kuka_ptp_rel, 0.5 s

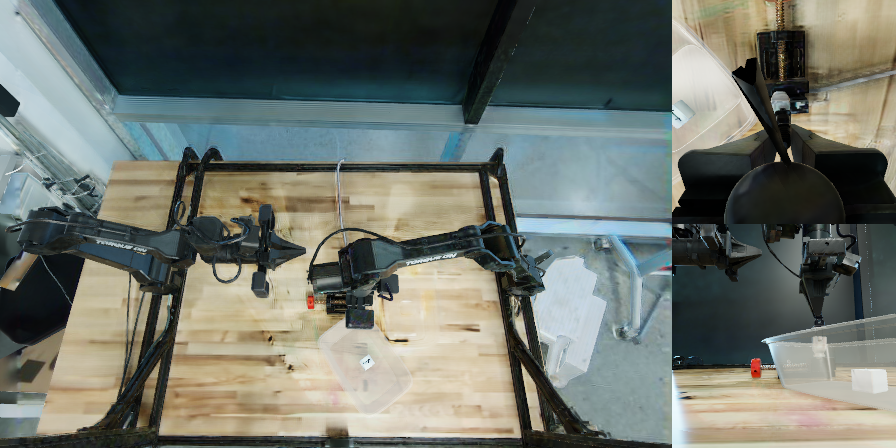R joints 8 124 114 -80 3 -170, 420 52 129, 2 -4 -100, -3 -100 4, 10. Camera 466 297 1042, 1 -42 -91, -100 -1 0

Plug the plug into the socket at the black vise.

PTP_REL {A1 -0.07, A2 -0.41, A3 -2.59, A4 2.27, A5 0.00, A6 -0.05}
GRIP(0.0)
